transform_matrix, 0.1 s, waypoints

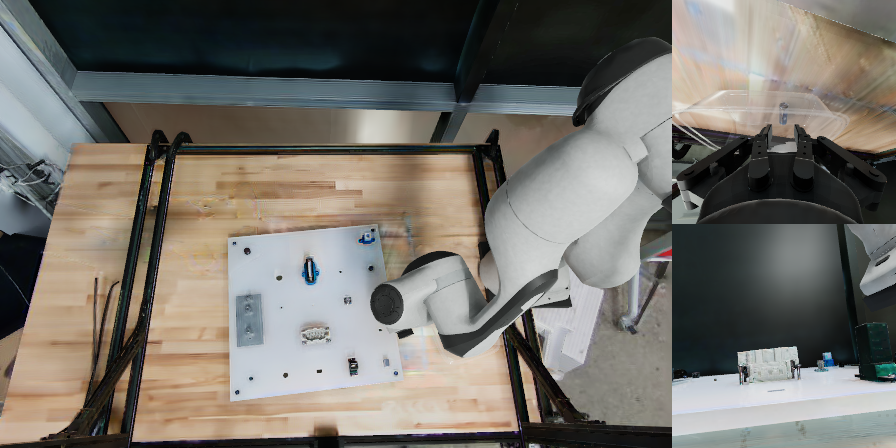R 177 85 57, -56 -19 -81, 32 -95 0, 36. Camera 476 314 1041, -4 -40 -91, -100 2 4
matrix: 0.763 0.320 -0.562 0.177 0.259 -0.947 -0.189 0.085 -0.593 -0.001 -0.805 0.057; gripper: 0.036

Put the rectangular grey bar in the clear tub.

matrix: 0.764 0.322 -0.559 0.182 0.264 -0.947 -0.184 0.085 -0.589 -0.008 -0.808 0.072
